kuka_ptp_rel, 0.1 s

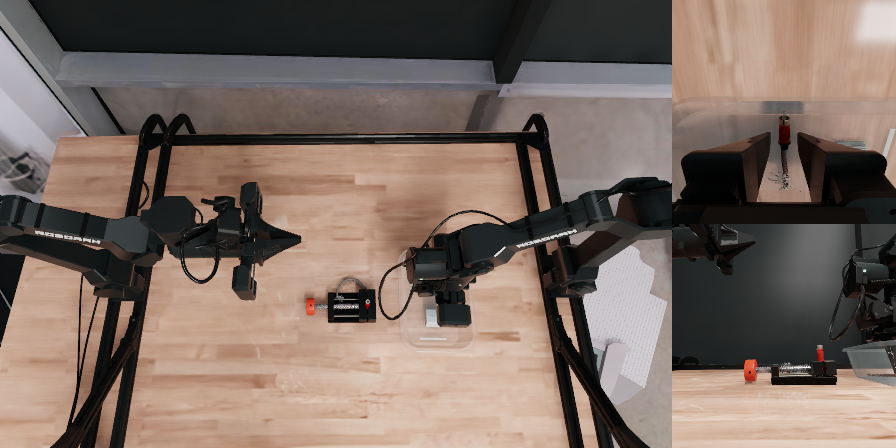R joints 3 90 46 -42 0 4, 251 14 17, 6 0 -100, 2 100 0, 24. Camera 474 311 1012, 0 -41 -91, -100 0 0

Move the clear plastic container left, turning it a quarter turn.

GRIP(26.3)
